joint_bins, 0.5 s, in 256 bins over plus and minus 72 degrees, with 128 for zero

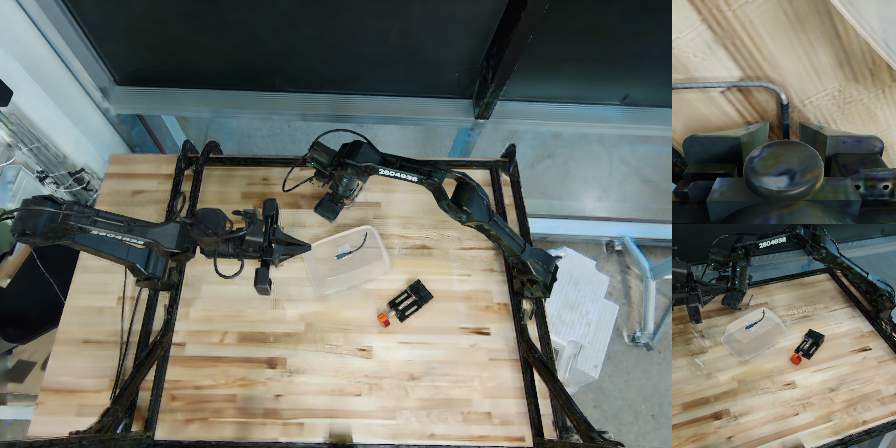R joints -26 147 130 -61 1 4, 482 -237 24, 17 -9 -98, 50 87 1, 27. Camera 474 298 1026, 1 -42 -91, -100 -2 0

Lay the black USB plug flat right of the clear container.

128 126 131 123 128 128 95
